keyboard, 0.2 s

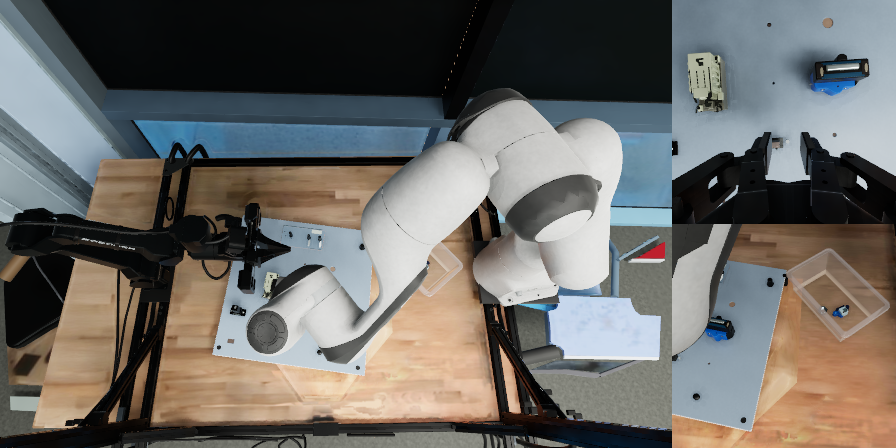R -83 967 171, 6 97 25, 98 0 -22, 27. Camera 1072, 1 92 39, 100 -1 0

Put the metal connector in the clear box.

> a6 f1 s3 q1
